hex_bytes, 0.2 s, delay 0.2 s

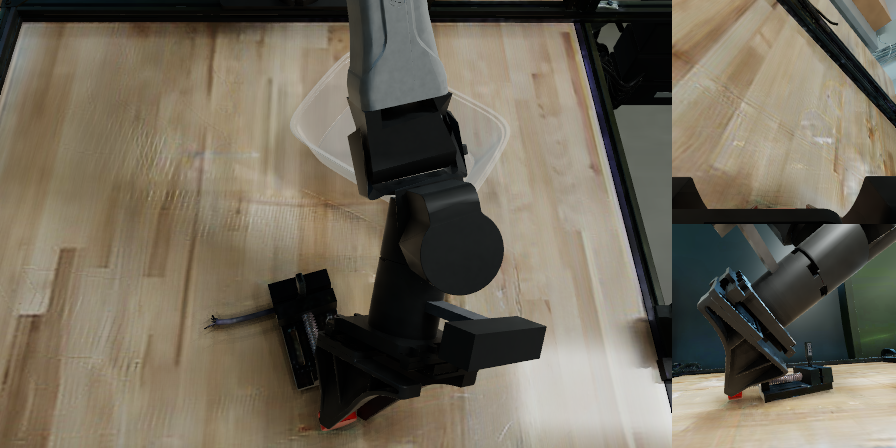R 11 548 95, -17 54 -82, -74 -62 -25, 42. Camera 584, 0 89 45, 100 0 0

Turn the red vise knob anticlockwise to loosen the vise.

80A8087FF8008008006E5
